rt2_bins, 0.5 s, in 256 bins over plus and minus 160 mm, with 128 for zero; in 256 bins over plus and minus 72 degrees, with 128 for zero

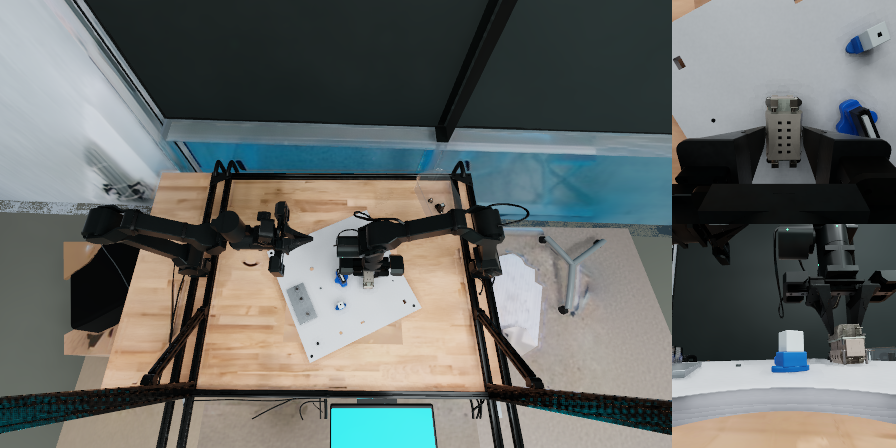R 370 41 85, 1 17 -98, 100 -1 1, 33. Camera 466 308 1040, 1 -42 -91, -100 -2 0

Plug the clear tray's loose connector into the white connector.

0 129 128 136 128 127 129 102
